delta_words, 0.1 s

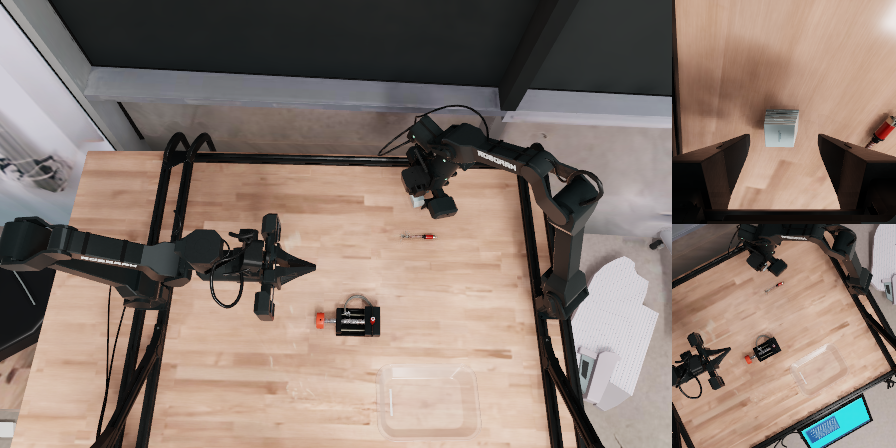R 216 1090 532, -23 97 -6, 29 1 -96, 60. Camera 1124, 1 92 39, 100 -1 0

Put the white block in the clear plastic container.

R left 3 down 16 away 1 tipaway 1 tipright 2 close 4
